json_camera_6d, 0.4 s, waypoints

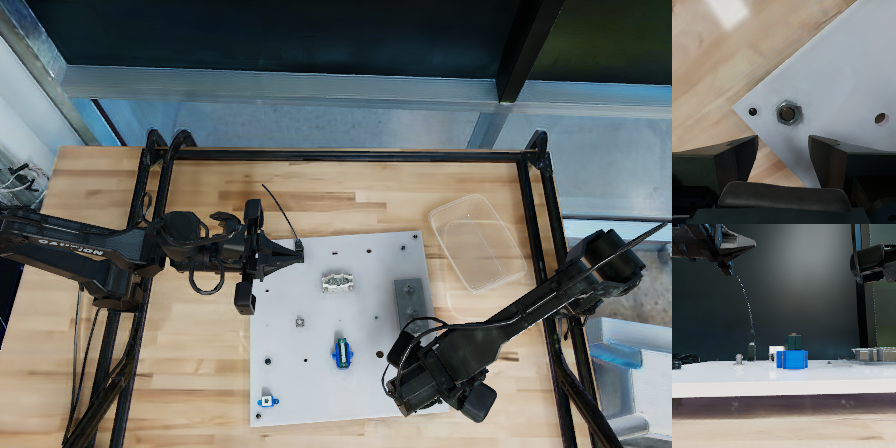R 177 292 919, 0 44 90, -82 -52 25, 42. Camera 1044, 1 -43 -90
{"arm": {"position": [0.177, 0.292, 0.919], "rotation": [-0.575, 0.734, -0.361, -0.818, -0.516, 0.254], "gripper": 0.042}}

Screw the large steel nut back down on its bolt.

{"arm": {"position": [0.215, 0.237, 0.892], "rotation": [-0.574, 0.731, -0.370, -0.819, -0.515, 0.252], "gripper": 0.042}}
